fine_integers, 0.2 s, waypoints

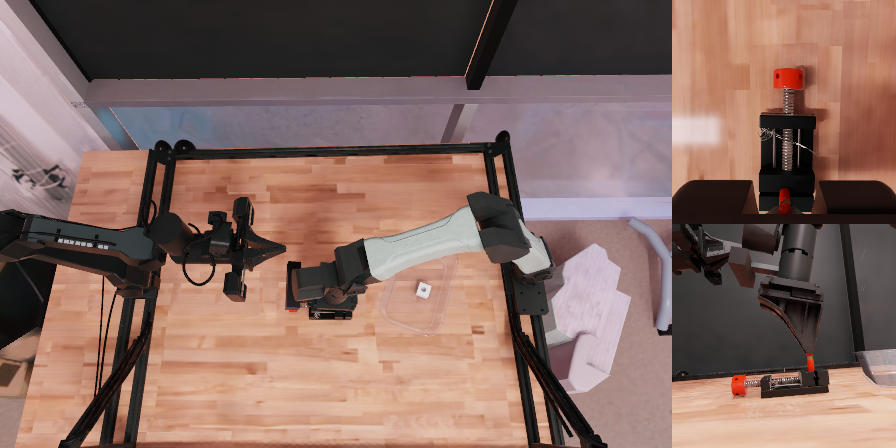R 423 75 72, 23 -1 -97, 0 -100 0, 9. Camera 442 316 1080, 0 -39 -92, -100 1 0
42343,7455,7196,31151,-58,3627,854

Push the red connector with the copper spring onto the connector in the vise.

42266,7461,6816,31133,-56,3732,0
